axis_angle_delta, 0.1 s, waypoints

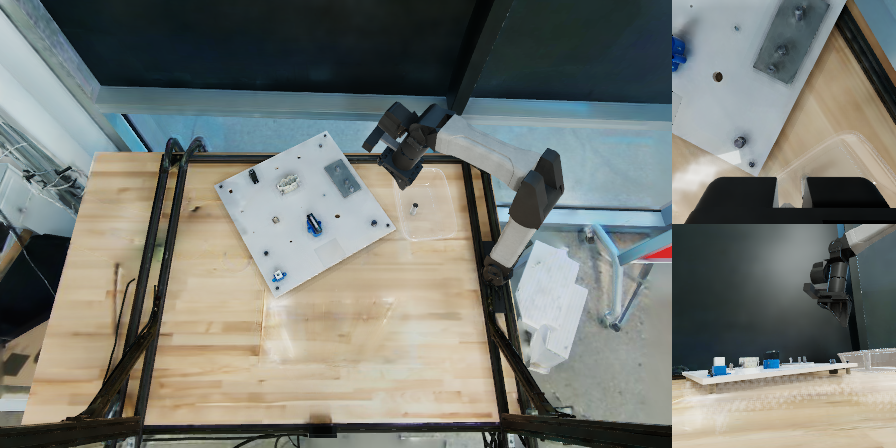R 254 -198 149, 22 -4 -97, -54 -84 -9, 0. Camera 445 306 1058, -2 -40 -92, -100 0 2

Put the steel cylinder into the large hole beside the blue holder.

position: -1.0 0.1 -0.6; rotation: -0.41 -0.16 -0.90 0.7; gripper: 3.7
